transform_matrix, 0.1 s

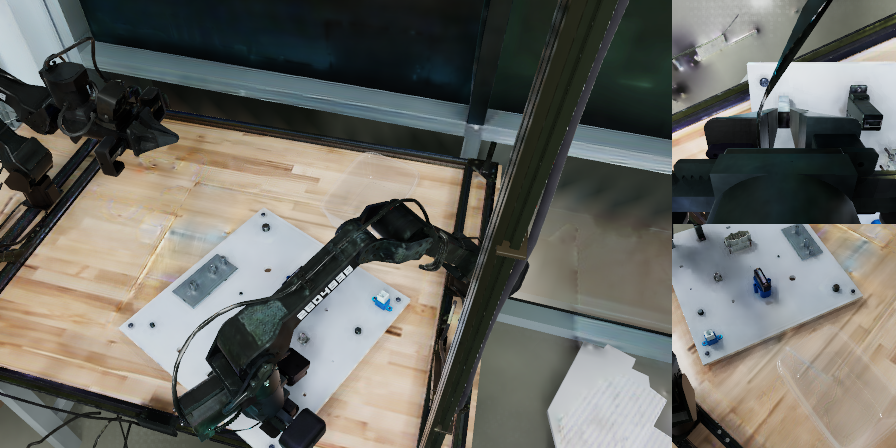R 263 353 65, -2 -2 -100, 91 -41 -1, 10. Camera 76 640 905, 17 -63 -76, -97 -26 -1
matrix: 0.407 0.913 -0.019 0.263 0.913 -0.408 -0.016 0.353 -0.022 -0.011 -1.000 0.065; gripper: 0.010

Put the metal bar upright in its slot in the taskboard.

matrix: 0.407 0.913 -0.014 0.263 0.913 -0.407 -0.018 0.354 -0.022 -0.006 -1.000 0.063; gripper: 0.000
